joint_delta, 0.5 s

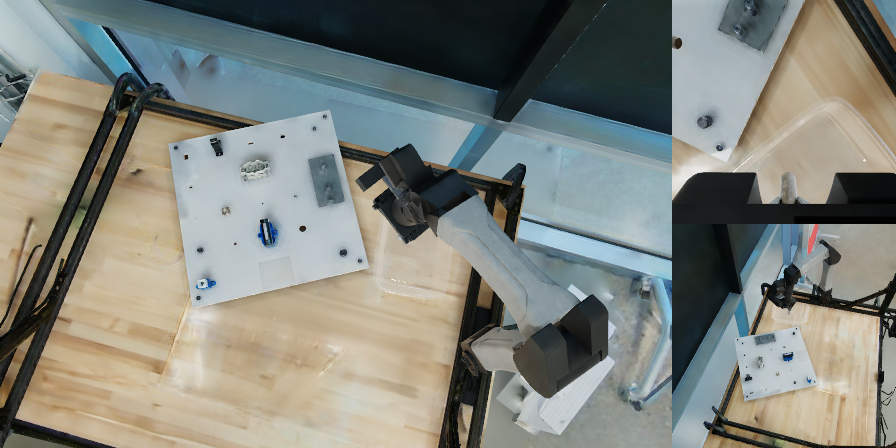R joints -43 89 72 -60 -4 -7, 207 -188 116, 20 -10 -97, -58 -82 -4, 13. Camera 292 34 945, 6 -24 -97, -97 -26 0

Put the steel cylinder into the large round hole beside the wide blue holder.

R570661743376433510487
